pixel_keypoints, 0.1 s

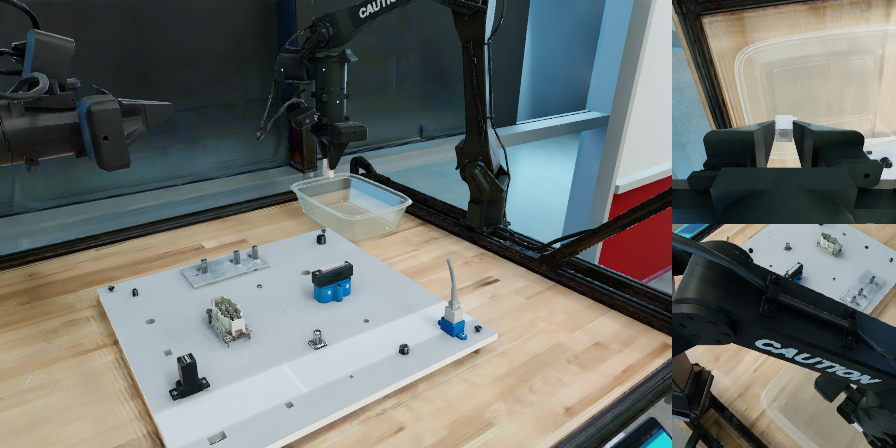R -11 -121 1008, -1 92 38, 46 35 -82, 18. Camera 396, 0 -92 -40

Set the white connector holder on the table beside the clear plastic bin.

R483310526481398518486402533
